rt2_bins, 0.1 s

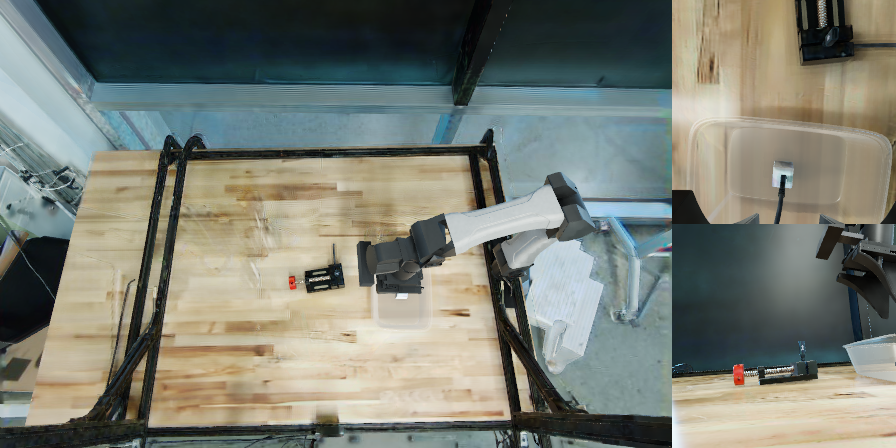R 275 51 116, 22 1 -98, 4 -100 0, 50. Camera 437 315 1067, 0 -39 -92, -100 1 0

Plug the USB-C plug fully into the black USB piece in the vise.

0 127 128 126 128 128 127 84
